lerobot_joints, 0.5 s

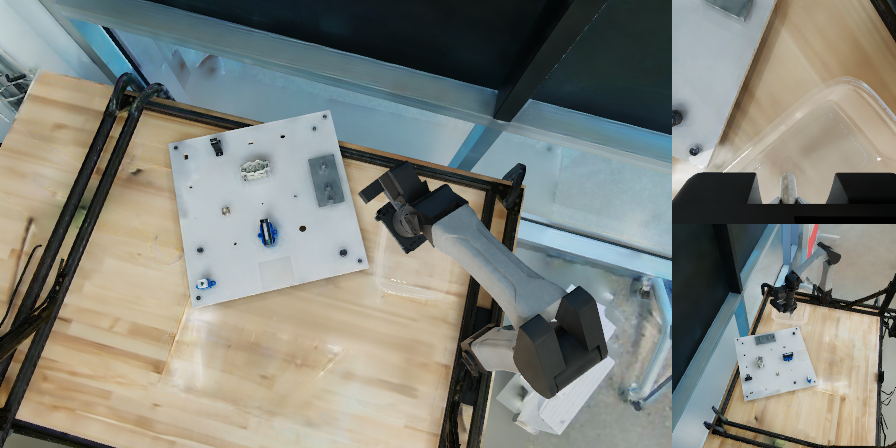R joints -43 89 62 -52 -2 -6, 193 -180 71, 15 -10 -98, -60 -80 -1, 13. Camera 292 34 945, 6 -24 -97, -97 -26 0
{"j1.pos": -43.0, "j2.pos": 89.4, "j3.pos": 62.0, "j4.pos": -52.1, "j5.pos": -1.6, "j6.pos": -5.8, "grip.pos": 18}

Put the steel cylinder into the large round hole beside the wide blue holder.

{"j1.pos": -38.5, "j2.pos": 99.6, "j3.pos": 89.8, "j4.pos": -71.3, "j5.pos": -9.1, "j6.pos": -7.1, "grip.pos": 0}
